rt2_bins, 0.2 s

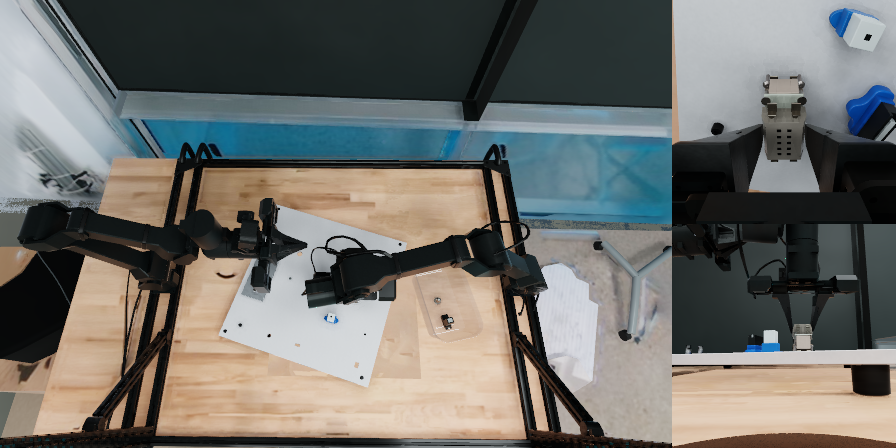R 431 37 83, 0 -26 -96, 100 0 1, 33. Camera 466 308 1027, 1 -42 -91, -100 -2 0

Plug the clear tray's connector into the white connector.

0 128 128 128 128 128 128 255
